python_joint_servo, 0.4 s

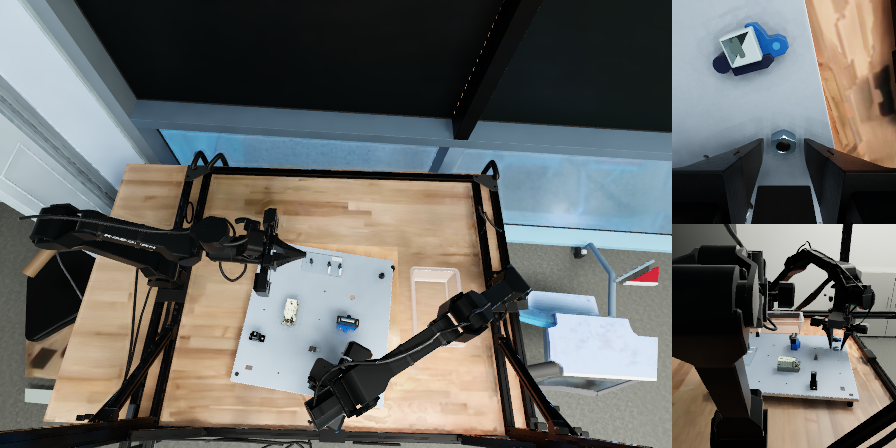R joints 33 143 129 -69 9 57, 443 255 45, 18 -8 -98, 41 91 0, 31. Camera 466 289 1026, 0 -43 -90, -100 -4 2
arm.servo_j([0.575, 2.500, 2.250, -1.207, 0.166, 0.992])
arm.gripper.move(0.031)

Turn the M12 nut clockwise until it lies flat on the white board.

arm.servo_j([0.584, 2.435, 2.224, -1.249, 0.166, 1.000])
arm.gripper.move(0.040)
